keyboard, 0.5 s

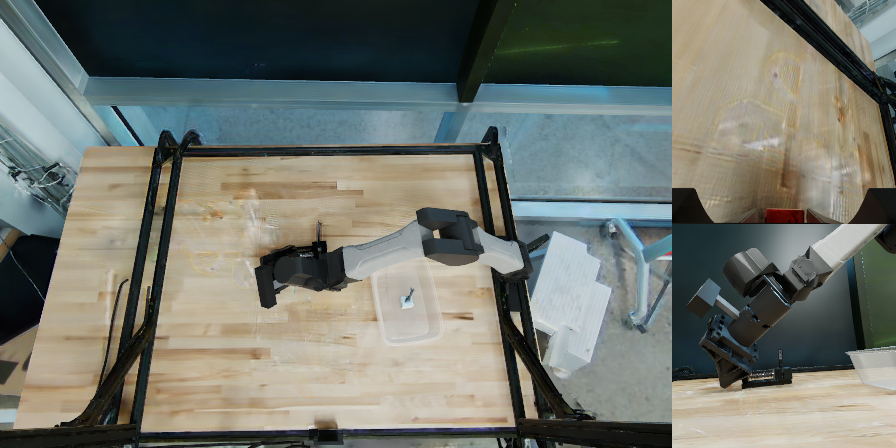R -148 1045 355, -76 56 34, -12 -63 77, 43. Camera 1072, 0 92 40, 100 0 0

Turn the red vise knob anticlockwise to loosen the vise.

> d1 f1 s1 k3 l1 x25
